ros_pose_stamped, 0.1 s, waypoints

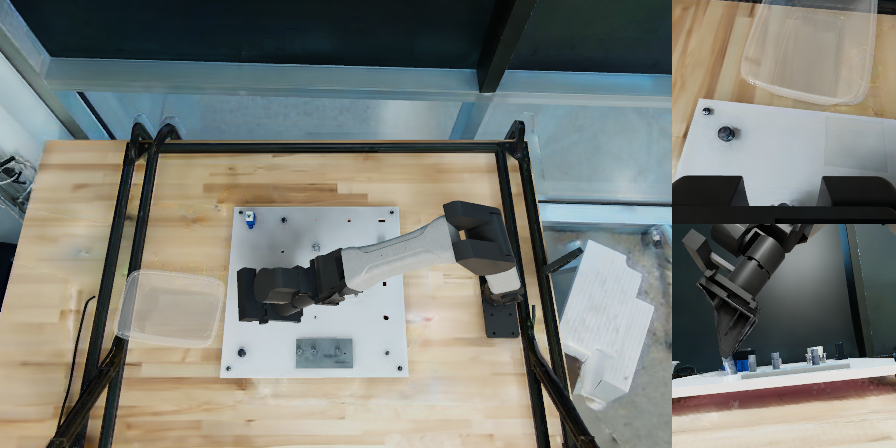R 479 57 67, 62 7 -78, 10 -99 0, 13. Camera 367 293 1086, -1 -39 -92, -100 1 1
pose: {position: {x: 0.4789, y: 0.0570, z: 0.0668}, orientation: {x: -0.942, y: -0.049, z: -0.330, w: 0.017}}
gripper: {position: 0.0132}

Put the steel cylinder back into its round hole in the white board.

pose: {position: {x: 0.4671, y: 0.0558, z: 0.0600}, orientation: {x: -0.928, y: -0.052, z: -0.369, w: 0.019}}
gripper: {position: 0.0000}
